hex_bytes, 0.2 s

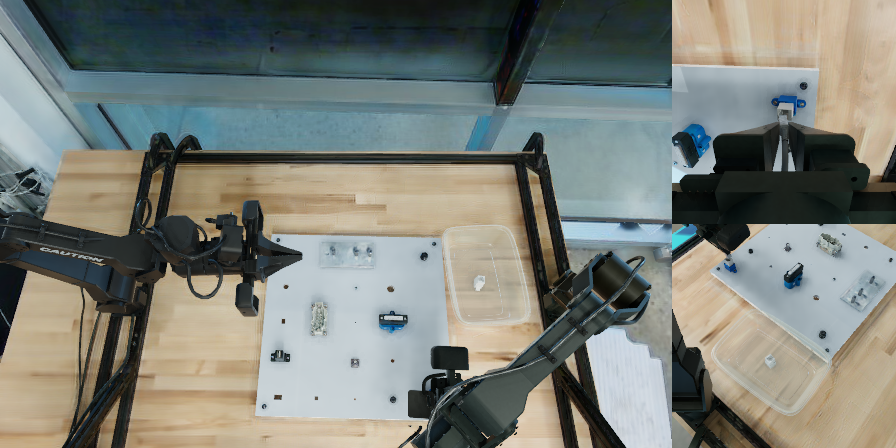R 186 930 91, -12 98 17, -4 17 -98, 8. Camera 1021, 0 90 43, 100 0 0

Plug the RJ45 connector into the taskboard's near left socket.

80280C82D800800800FFF
